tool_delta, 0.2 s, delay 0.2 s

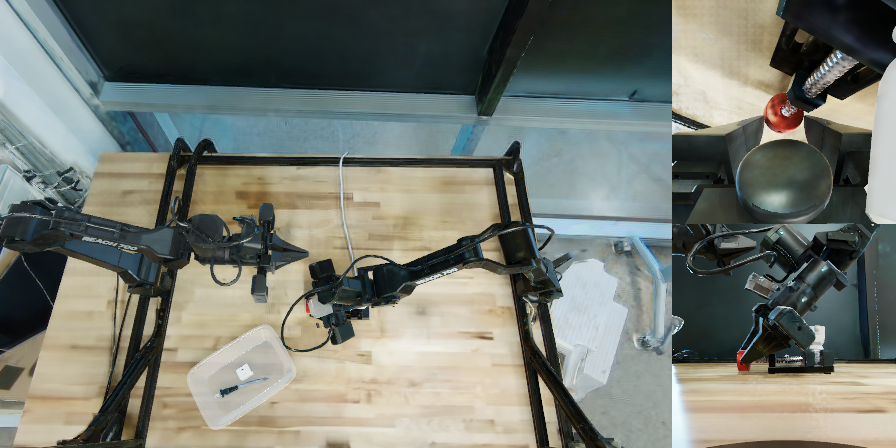R -57 993 244, -68 73 2, 30 30 -91, 38. Camera 1025, 0 91 42, 100 0 0

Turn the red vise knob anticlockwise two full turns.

R500500500498499593491
